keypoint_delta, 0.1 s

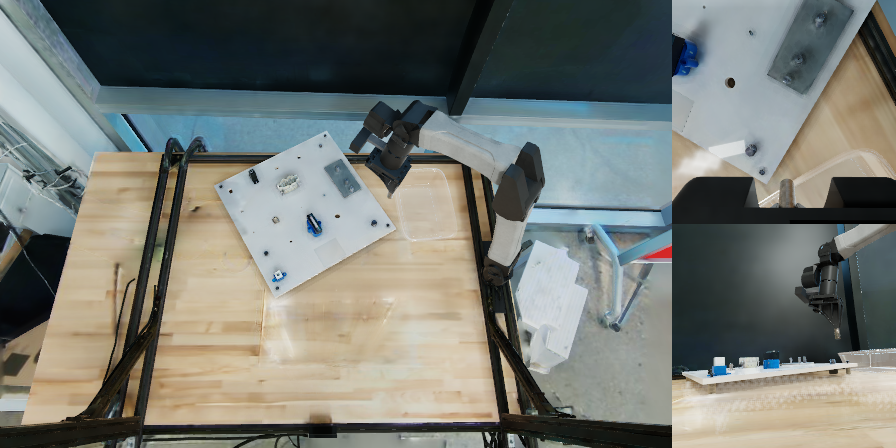R 167 914 502, -20 98 -3, 50 12 85, 13. Camera 1058, 2 92 40, 100 -2 0

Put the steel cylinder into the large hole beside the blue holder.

R462498499502498496487498473
